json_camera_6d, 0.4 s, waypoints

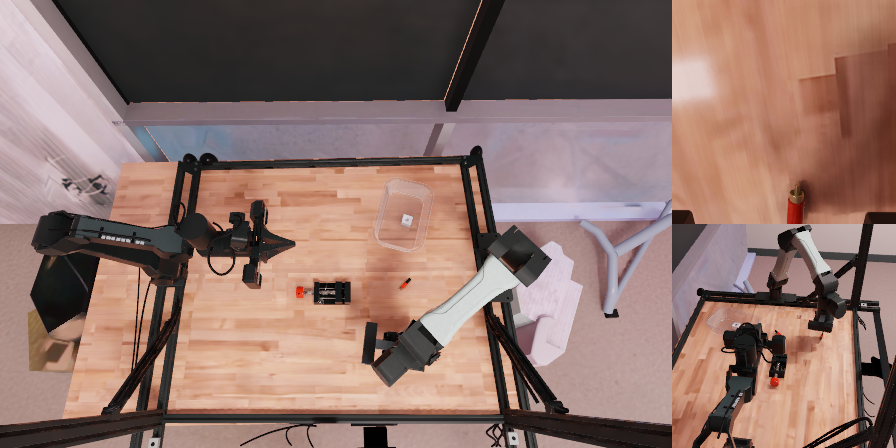R 201 331 969, -2 41 91, 15 -90 41, 24. Camera 1067, 0 -39 -92
{"arm": {"position": [0.201, 0.331, 0.969], "rotation": [-0.989, -0.142, 0.040, 0.146, -0.901, 0.408], "gripper": 0.024}}

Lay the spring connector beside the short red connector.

{"arm": {"position": [0.199, 0.338, 0.997], "rotation": [-0.992, -0.119, 0.050, 0.129, -0.912, 0.388], "gripper": 0.025}}
